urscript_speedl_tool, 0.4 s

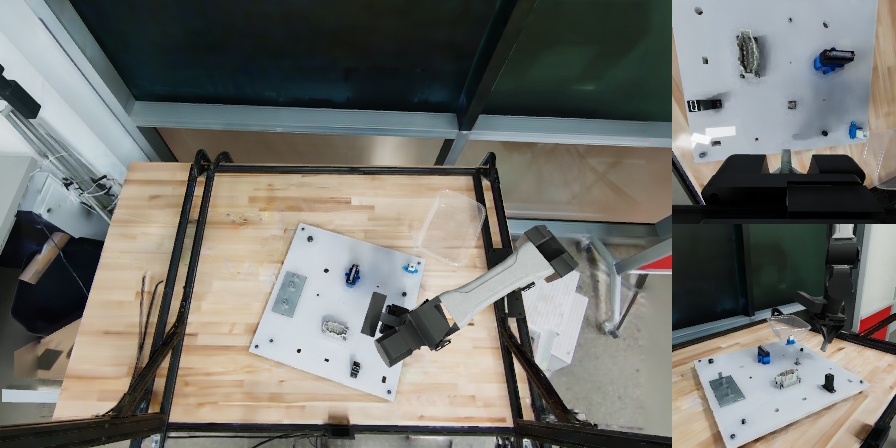R 190 907 140, -15 96 23, 33 -17 93, 13. Camera 1012, 1 91 42, 100 -1 0

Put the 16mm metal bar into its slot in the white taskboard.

speedl(in_tool([0.011, -0.114, 0.003, -0.06, 0.11, -0.06]), a=5)
rq_move(255)
